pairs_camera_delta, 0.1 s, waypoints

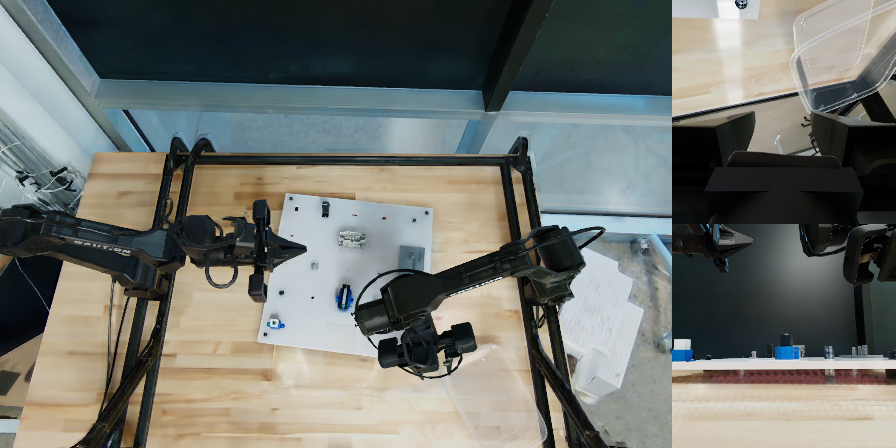R 198 296 891, 34 85 40, 94 -26 -24, 49. Camera 1053, -1 -41 -91

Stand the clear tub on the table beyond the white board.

position x=+22 y=+40 z=-11 rotation rx=-2.8 ry=-4.0 rz=-10.5 grip=+1
